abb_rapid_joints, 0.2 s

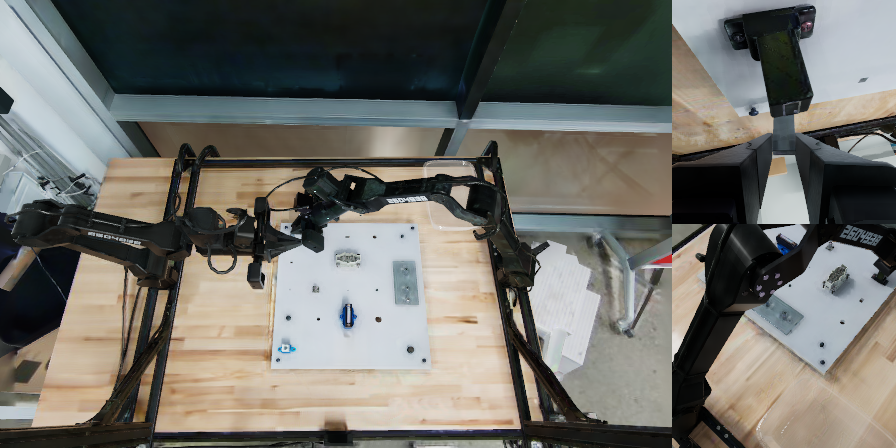R joints -17 127 92 -9 -19 -4, 570 -115 75, 74 12 -67, 1 98 18, 16. Camera 466 316 1010, 0 -43 -90, -100 0 0
MoveAbsJ [-17.1,127.2,92.0,-9.1,-19.4,-3.8], vmax, fine, tool0;
g_MoveTo 15.6;

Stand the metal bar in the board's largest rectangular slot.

MoveAbsJ [-17.4,127.6,91.7,-8.6,-19.8,-4.2], vmax, fine, tool0;
g_MoveTo 0.0;
